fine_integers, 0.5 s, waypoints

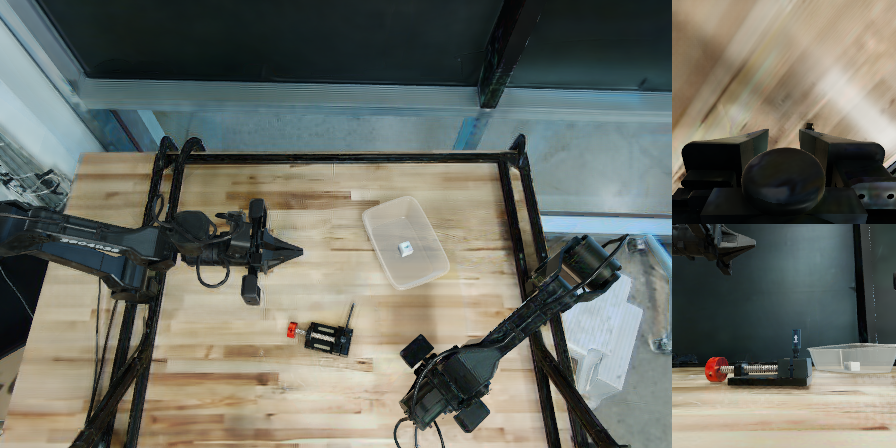R 264 210 49, -1 -1 -100, -63 77 0, 29. Camera 468 304 1028, 0 -43 -90, -100 0 0
26380,21004,4922,10518,-29498,41,2922

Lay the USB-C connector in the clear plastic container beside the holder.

26387,24250,3360,10530,-29515,-37,2958
